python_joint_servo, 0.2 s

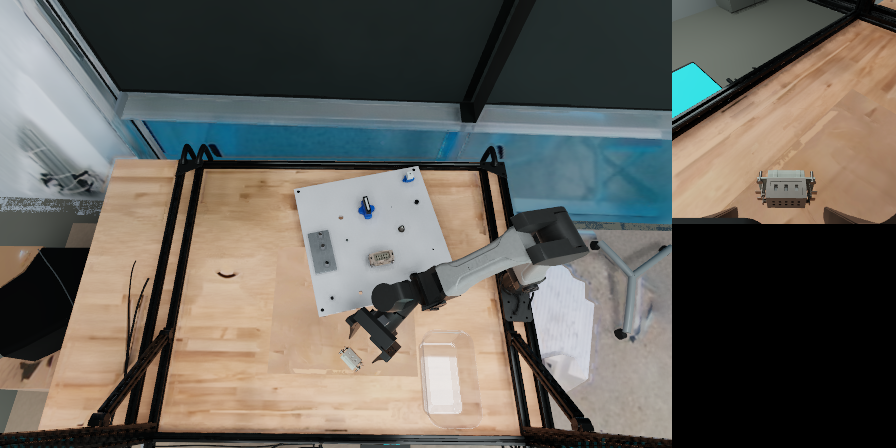R joints 16 101 51 13 -25 -17, 399 176 59, 58 60 -56, 71 -70 -1, 74. Camera 464 311 1047, 1 -42 -91, -100 -2 0
arm.servo_j([0.277, 1.766, 0.882, 0.226, -0.433, -0.295])
arm.gripper.move(0.074)

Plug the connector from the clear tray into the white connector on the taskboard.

arm.servo_j([0.281, 1.804, 0.881, 0.284, -0.424, -0.284])
